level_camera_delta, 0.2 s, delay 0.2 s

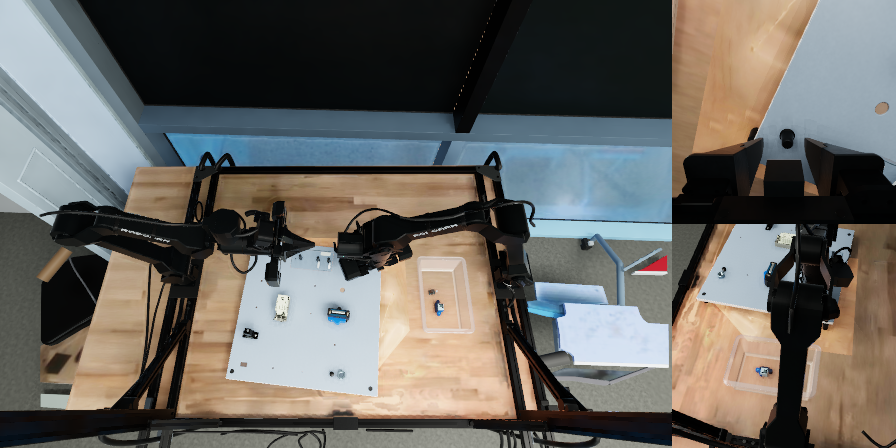R 95 979 350, -3 100 9, -94 0 -35, 41. Camera 1036, -1 90 44, 100 1 0

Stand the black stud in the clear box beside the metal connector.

R500505500500500500501
